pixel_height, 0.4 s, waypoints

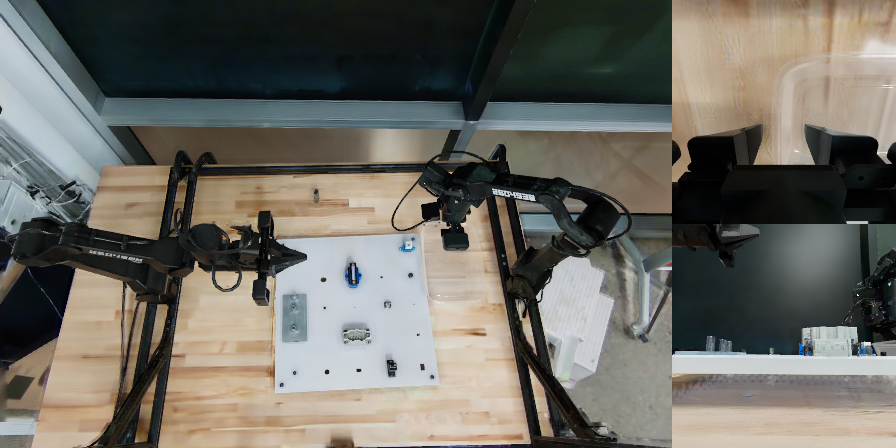R 299 1019 456, 2 100 -2, 0 -2 -100, 45. Camera 1059, 0 91 42, 100 0 0

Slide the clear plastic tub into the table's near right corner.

R446228040500500500456
